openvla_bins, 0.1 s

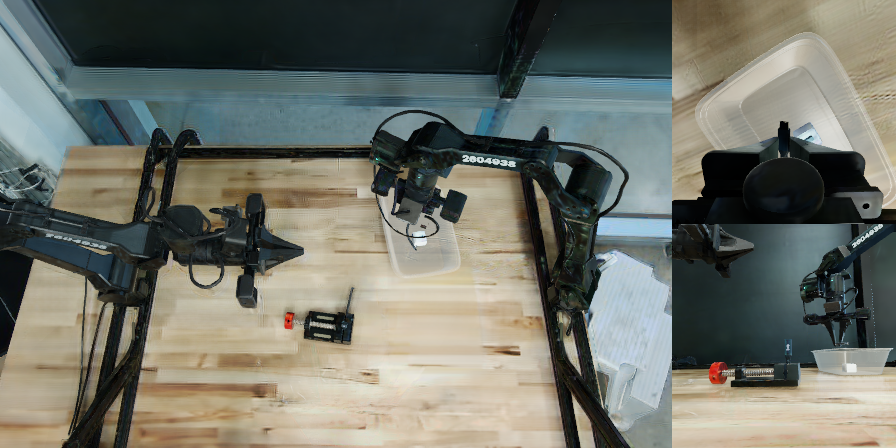R 170 -32 1071, 2 43 90, 91 36 -20, 10. Camera 1042, -2 -43 -90

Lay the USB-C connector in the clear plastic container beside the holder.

128 129 131 128 128 128 11
